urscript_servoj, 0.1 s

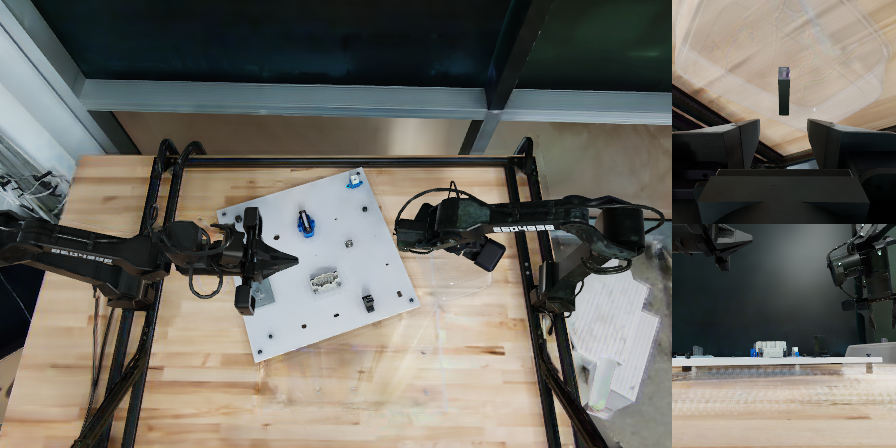R joints -11 91 63 -75 27 116, 201 -116 112, -29 -41 -87, 83 -56 -1, 38. Camera 451 293 1053, 2 -42 -91, -100 -1 -1
servoj([-0.1863, 1.5940, 1.0937, -1.3025, 0.4689, 2.0274])
rq_move(132)

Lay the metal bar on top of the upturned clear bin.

servoj([-0.1726, 1.5418, 1.2328, -1.4698, 0.4676, 2.0433])
rq_move(102)
